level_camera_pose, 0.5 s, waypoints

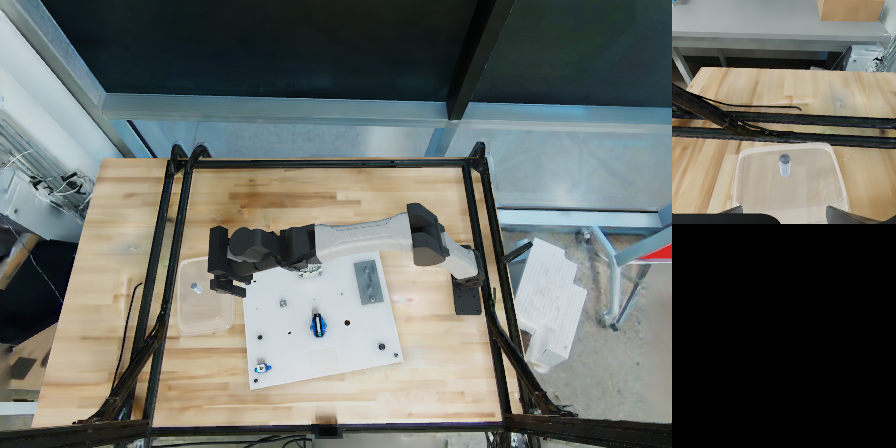R -248 891 264, -87 49 -7, -8 0 100, 72. Camera 1067, 2 91 41, 100 -2 0
R438723316413549493492500600072

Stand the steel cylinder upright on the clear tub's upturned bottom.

R439722316412548493492500600074
